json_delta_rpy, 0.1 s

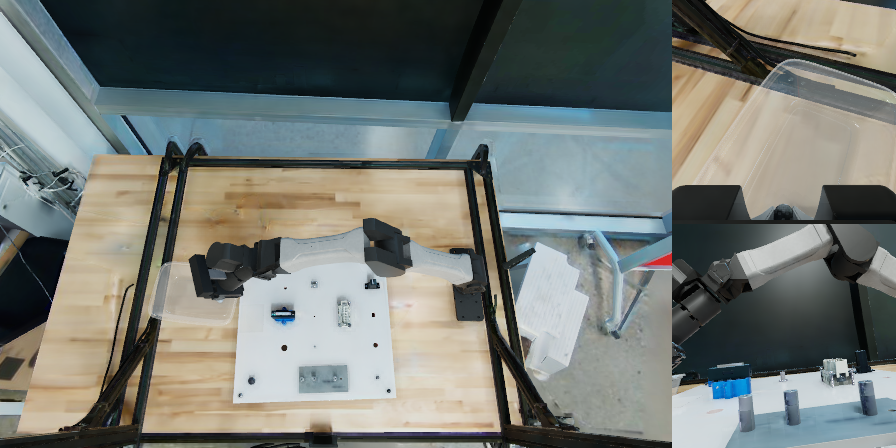R 646 43 44, 72 27 -64, 34 -94 -1, 13. Camera 378 291 1063, -3 -40 -91, -100 0 3

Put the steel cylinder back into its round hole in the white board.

{"arm": {"position": {"x": -2.5, "y": 0.1, "z": 10.0}, "rotation": {"roll": 0.1, "pitch": 0.5, "yaw": 0.0}, "grip": 0.00}}
